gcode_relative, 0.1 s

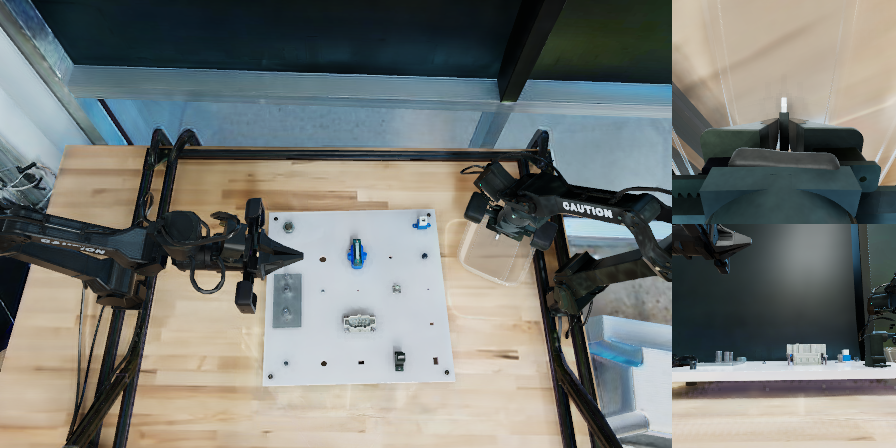R 103 -171 23, -7 -20 -98, 90 -43 2, 7. Camera 473 291 1042, 0 -42 -91, -100 0 0

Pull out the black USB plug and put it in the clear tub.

G91 G1 X-0.8 Y0.7 Z-0.9 A0.3 B0.0 C0.3 S28.5
